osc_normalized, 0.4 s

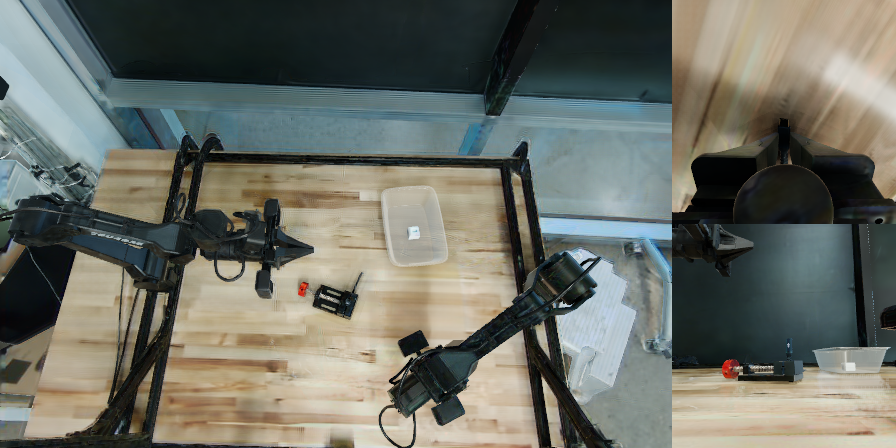R 280 210 13, -1 0 -100, -45 89 0, 10. Camera 471 300 1057, 2 -41 -91, -100 -3 -1

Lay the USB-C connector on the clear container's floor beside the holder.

[0.001, -0.008, 0.072, 0.002, -0.001, 0.008, 0.90]
